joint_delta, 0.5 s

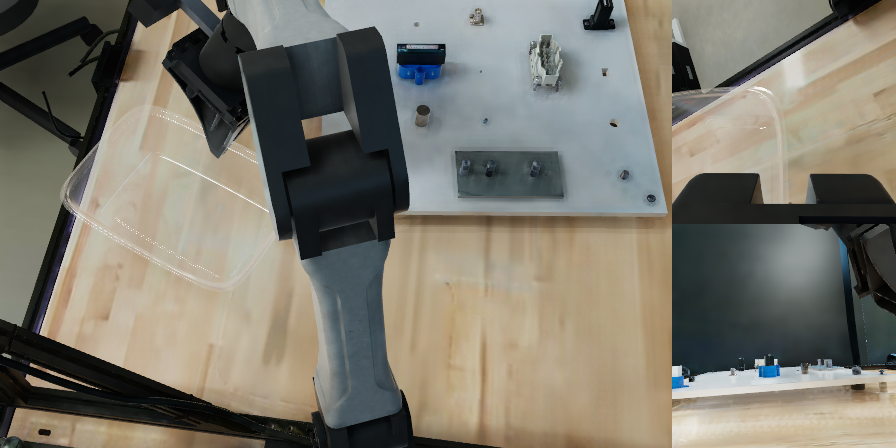R joints 23 111 90 -64 -30 -38, 300 192 87, -13 49 -86, 86 -37 -34, 5. Camera -192 1 843, 48 7 -87, 14 -99 0

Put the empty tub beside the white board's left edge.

R433464525535528708495
